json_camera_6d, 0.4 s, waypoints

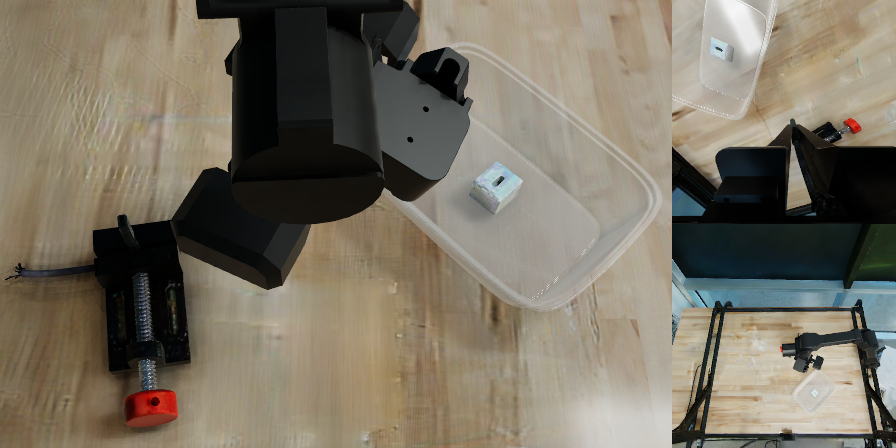R -19 -23 500, -1 47 89, -43 80 -43, 4. Camera 556, 1 -47 -88
{"arm": {"position": [-0.019, -0.023, 0.500], "rotation": [0.905, 0.382, -0.189, -0.426, 0.798, -0.426], "gripper": 0.004}}

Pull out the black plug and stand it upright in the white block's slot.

{"arm": {"position": [0.064, -0.036, 0.533], "rotation": [0.976, -0.184, 0.121, 0.219, 0.865, -0.451], "gripper": 0.000}}
